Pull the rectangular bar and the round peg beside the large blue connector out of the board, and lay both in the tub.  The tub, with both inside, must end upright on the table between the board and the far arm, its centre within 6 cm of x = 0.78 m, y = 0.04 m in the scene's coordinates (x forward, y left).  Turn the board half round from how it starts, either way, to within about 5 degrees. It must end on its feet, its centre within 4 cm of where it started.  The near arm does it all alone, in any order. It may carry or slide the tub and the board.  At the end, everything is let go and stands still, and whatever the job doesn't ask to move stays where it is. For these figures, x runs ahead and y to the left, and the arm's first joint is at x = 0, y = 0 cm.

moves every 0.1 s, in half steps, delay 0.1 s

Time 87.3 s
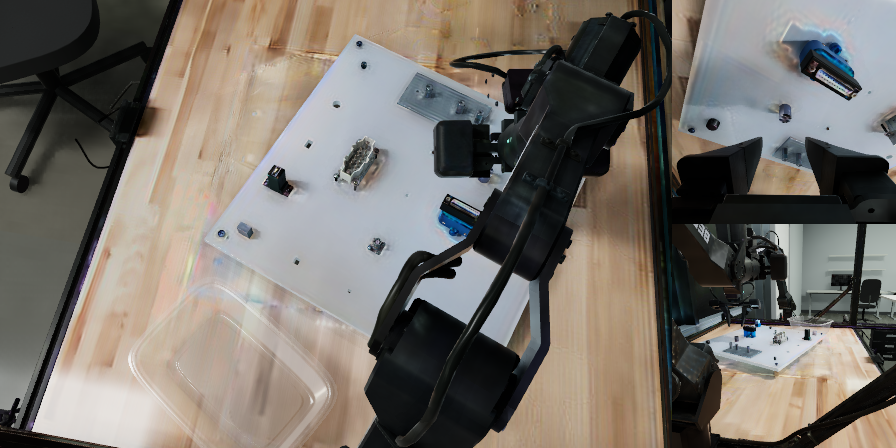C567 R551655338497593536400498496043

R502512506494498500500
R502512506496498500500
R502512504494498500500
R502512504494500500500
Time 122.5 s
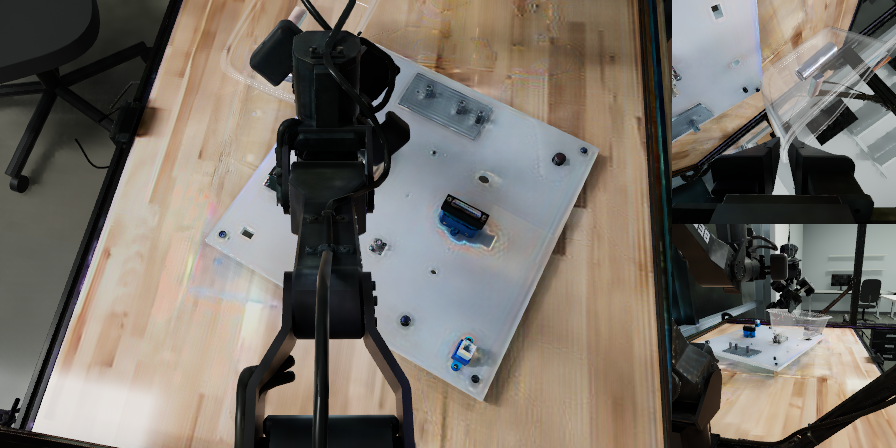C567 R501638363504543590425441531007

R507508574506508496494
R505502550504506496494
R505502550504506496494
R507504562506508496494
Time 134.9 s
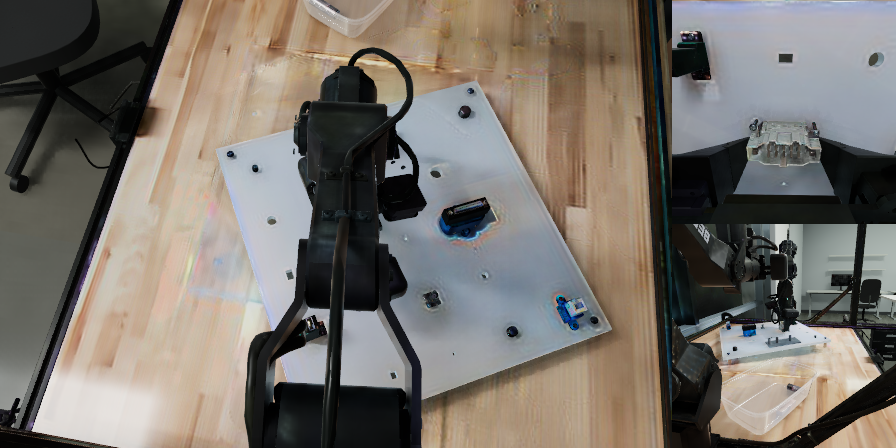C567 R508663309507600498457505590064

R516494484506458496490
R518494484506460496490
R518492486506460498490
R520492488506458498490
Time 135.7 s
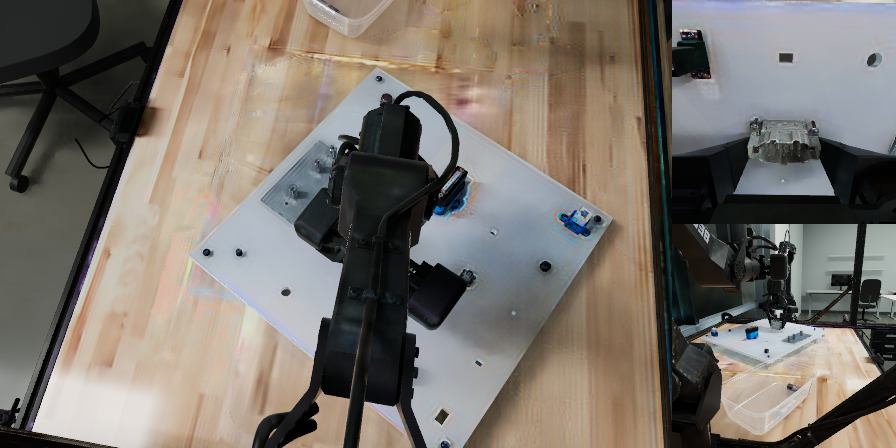C567 R516663302506600506415502553064

R524492494506458498490
R524494496506458498490
R526494500508458498490
R528492502508458498490
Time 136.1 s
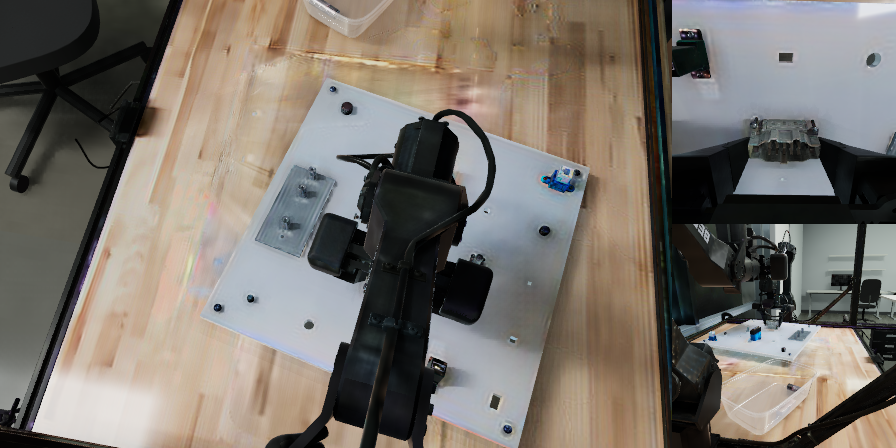C567 R521663300503600509404500527064

R526492504508458500490
R526492506506458500490
R526490508508458500490
R528490512508458500490
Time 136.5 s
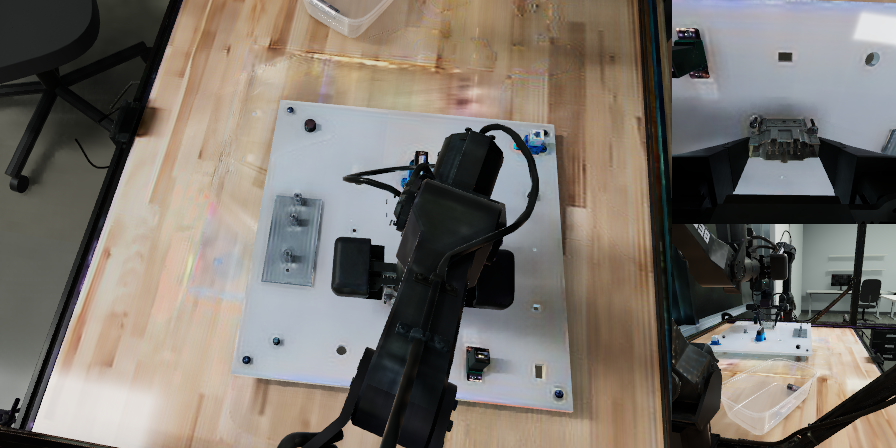C567 R526663299498599513400498499065

R526492514508458500490
R526490520508458500490
R526492522506458500490
R525492528506458500490
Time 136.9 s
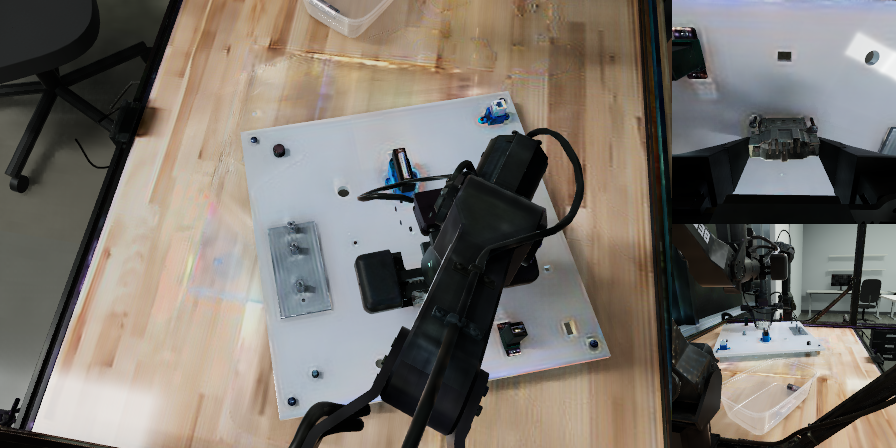C567 R531663302492599514404496471065

R525490532506458502490
R525490536508458502490
R525490538508458502490
R523490540506458502490
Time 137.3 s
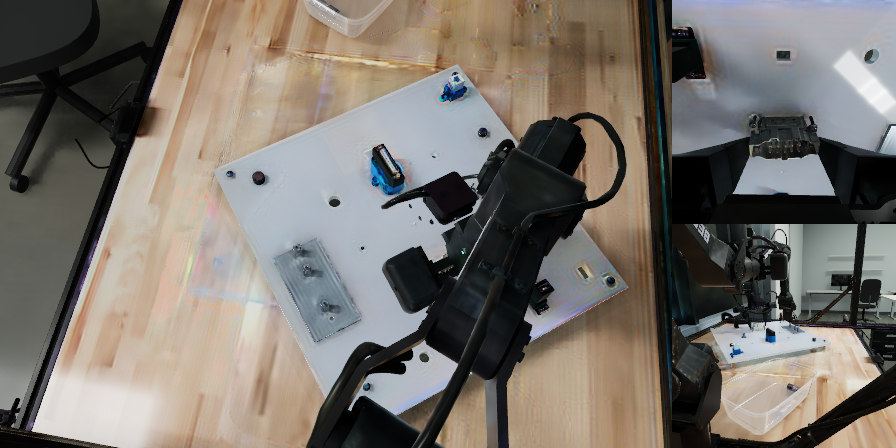C567 R536663308485598514417495445065

R521488542506458502490
R519490542506462502490
R515490540506464502490
R513490538506468502490
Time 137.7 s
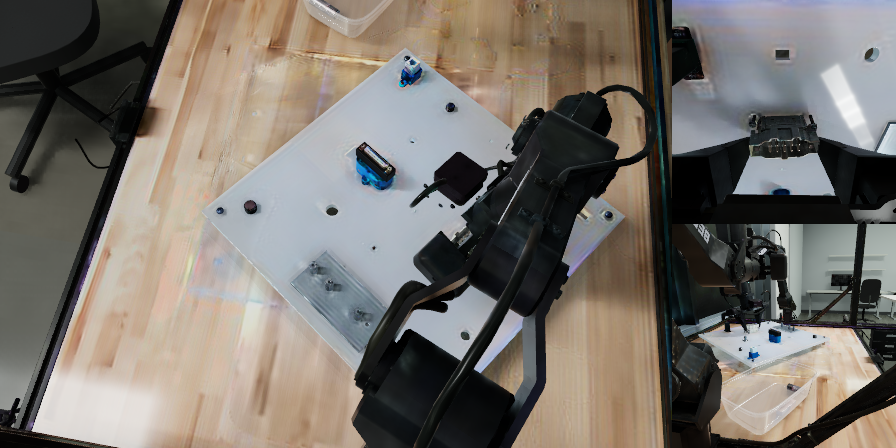C567 R541663315479597512434495425065

R511488534504472502490
R508490522504484502490
R506492518504486500490
R504492520504486500490
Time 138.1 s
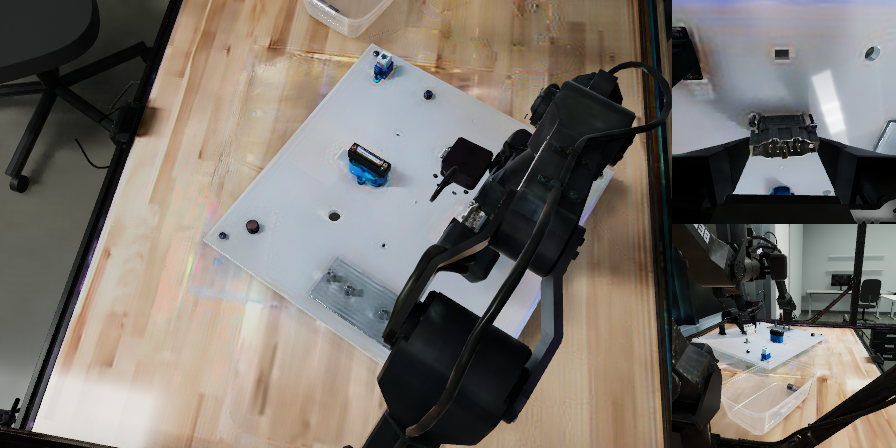C567 R542663320475596509445494416065

R504490518504488500490
R504490512502490500490
R504490512504490500490
R502496510504494500490
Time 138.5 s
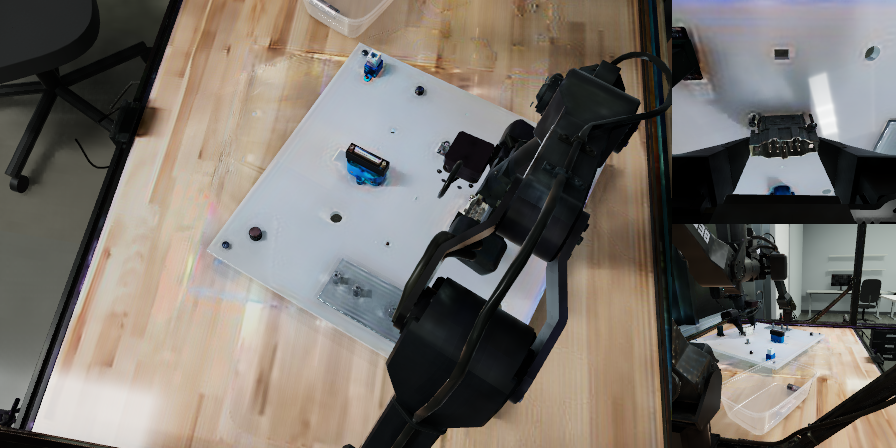C567 R543662322474596508452494412065

R500500506
R500504504
R500504504
R500504504
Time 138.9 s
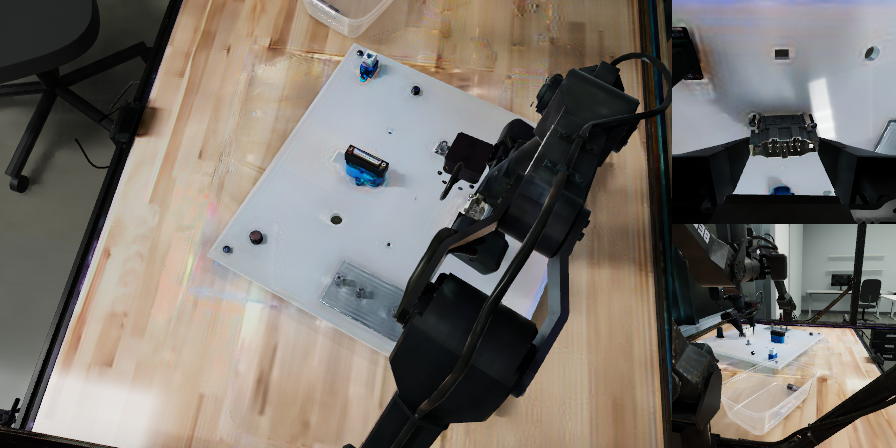C567 R543664322474596508453495412065

hold
hold
hold
hold
R498498500500500500516
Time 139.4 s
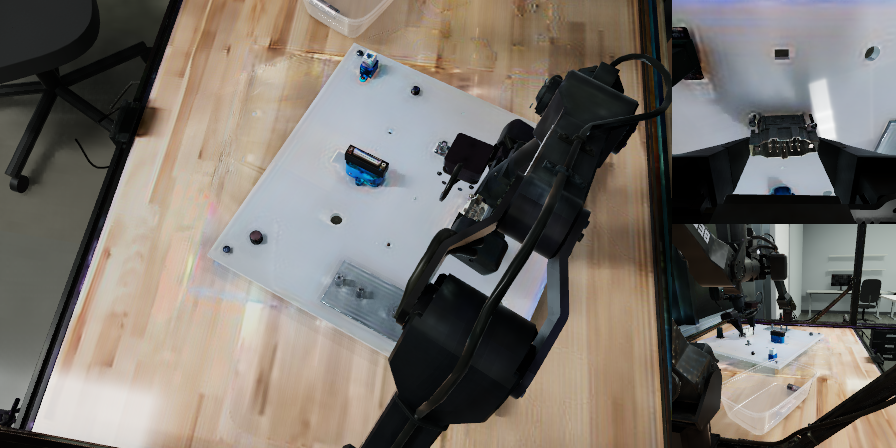C567 R543664322474596508453495412065

R498500500500500500516
R498500502500500500514
hold
hold
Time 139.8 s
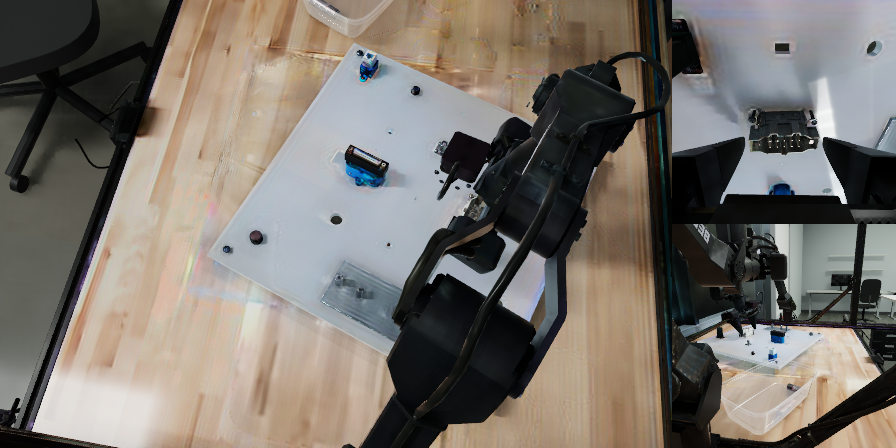C567 R542664323474596509454496411079

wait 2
R506480496
R510462494
R510450486
R510448478
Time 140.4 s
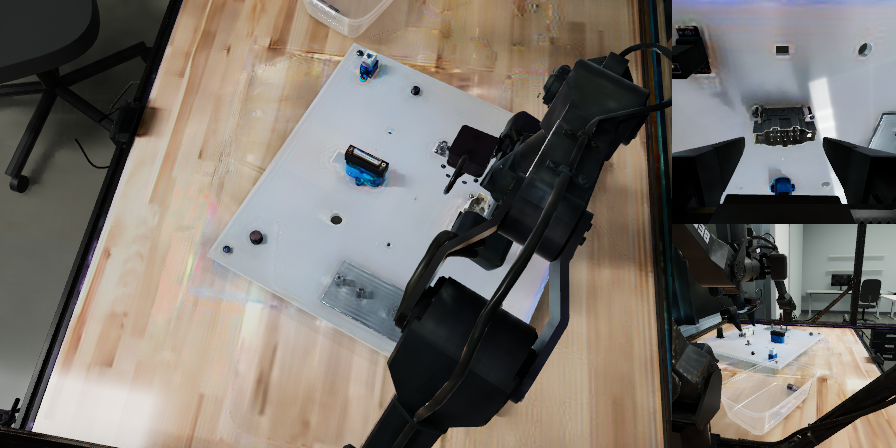C567 R544658322473596509453495412079

R503448458
R495450440
R489452430
R487454428
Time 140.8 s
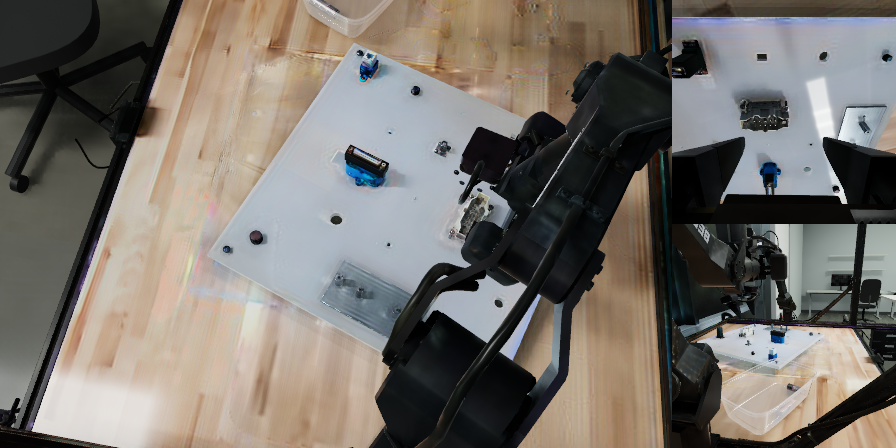C567 R544647312474596510453496412079

R491462438
R493470450
R496486476
R498496492
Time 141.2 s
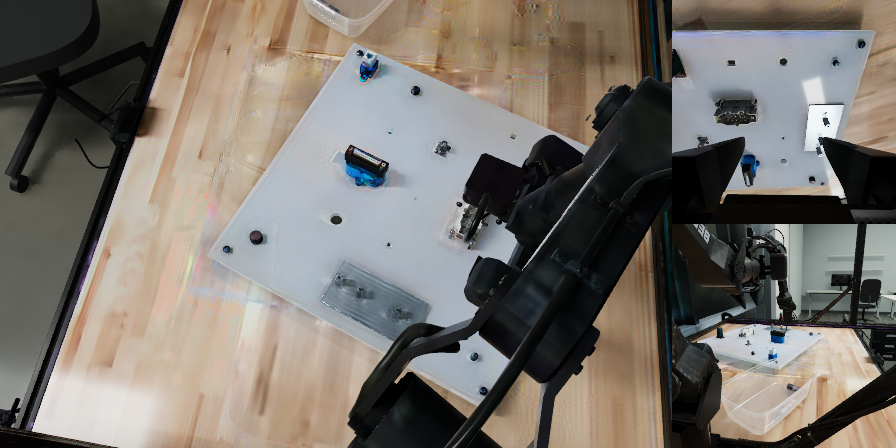C567 R542640302473596509453496412079

hold
hold
hold
hold
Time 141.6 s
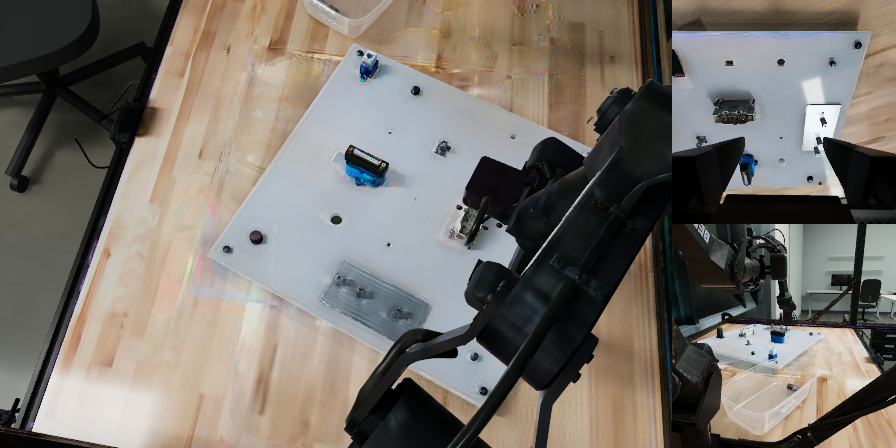C567 R542640302473596509454496412079

hold
hold
hold
hold
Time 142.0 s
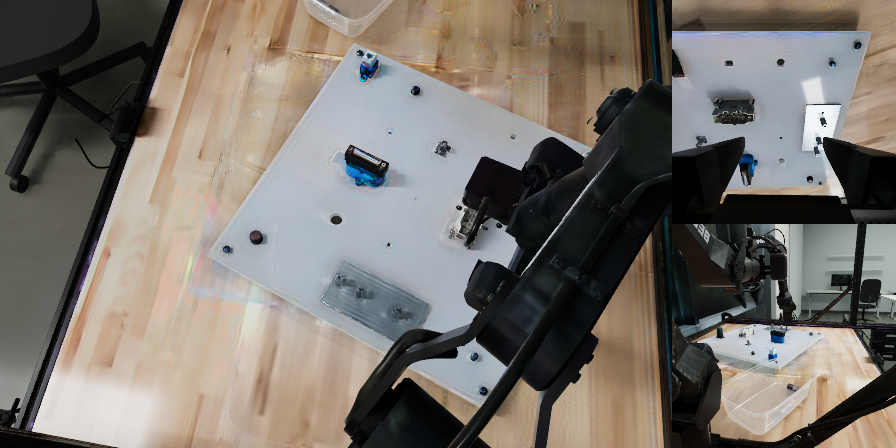C567 R542640302473596509454496412079

hold
hold
hold
hold
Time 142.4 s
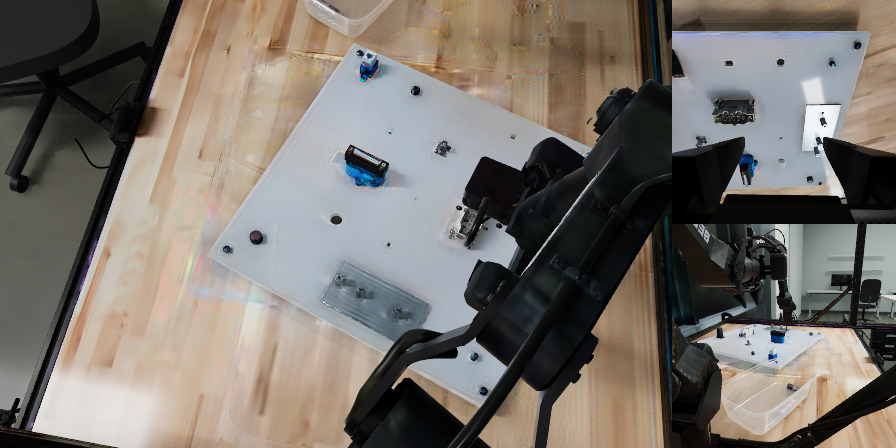C567 R542640302474596509454496412079

hold
hold
hold
hold
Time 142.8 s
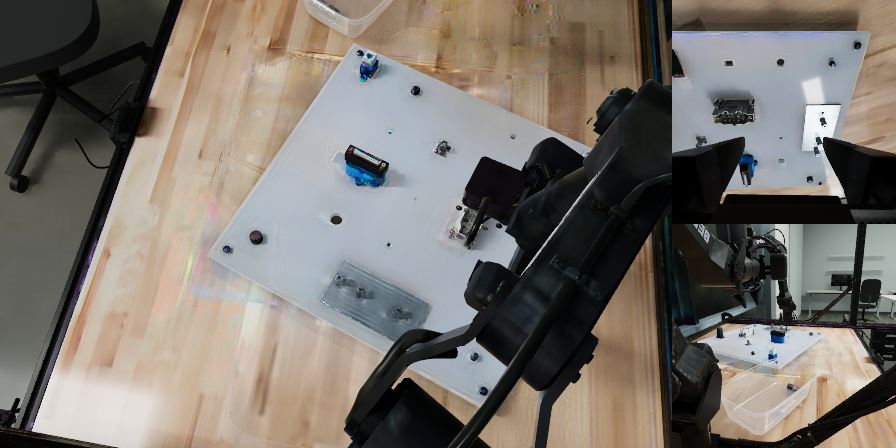C567 R542640302474596509454496412079

done
